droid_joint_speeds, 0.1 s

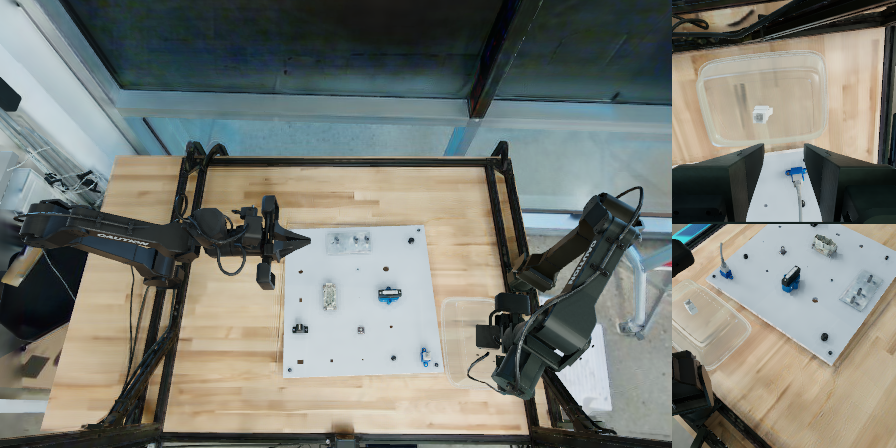R joints 54 82 73 -82 1 61, 137 188 173, 0 -1 -100, 12 99 -1, 35. Camera 475 294 1025, 1 -41 -91, -100 -1 0

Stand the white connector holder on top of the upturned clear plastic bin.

done
